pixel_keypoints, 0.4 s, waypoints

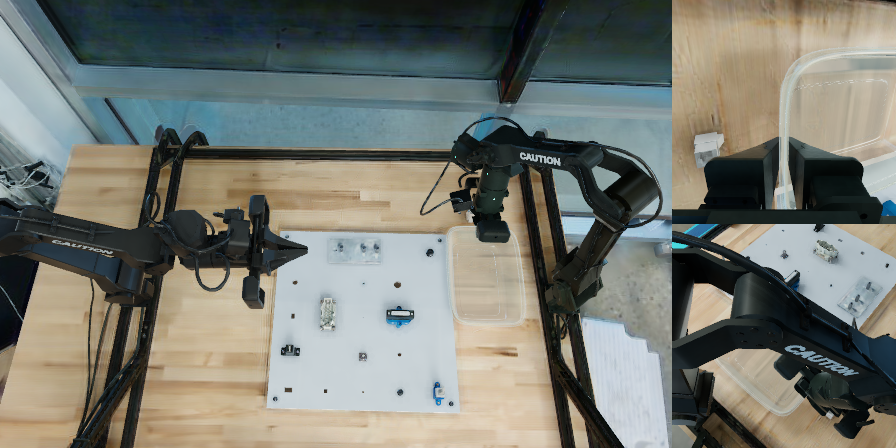R 325 19 1094, 0 73 68, -3 68 -73, 4. Camera 1052, 0 -41 -91

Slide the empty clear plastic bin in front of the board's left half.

R672532430657587434659596437
